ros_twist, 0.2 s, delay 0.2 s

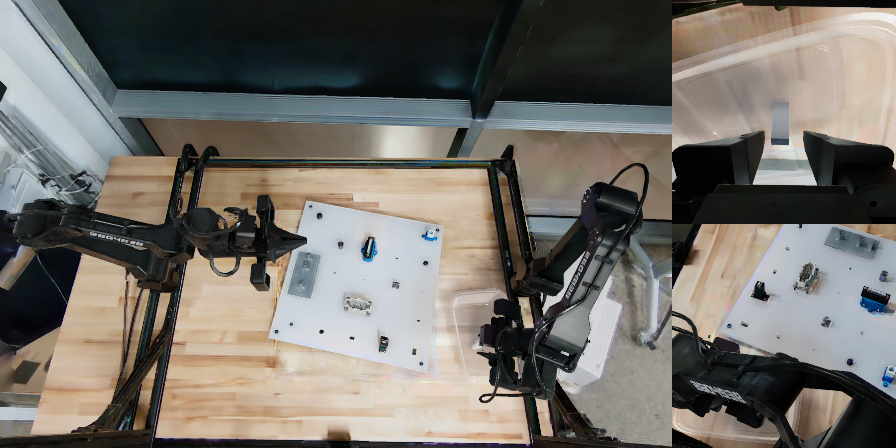R 133 154 53, 40 -10 -91, 19 98 -2, 35. Camera 464 310 1042, 1 -42 -91, -100 -2 -1

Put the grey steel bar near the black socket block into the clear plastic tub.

twist: {linear: {x: 0.000, y: 0.000, z: 0.165}, angular: {x: 0.00, y: 0.00, z: 0.00}}
gripper: {position: 0.036}
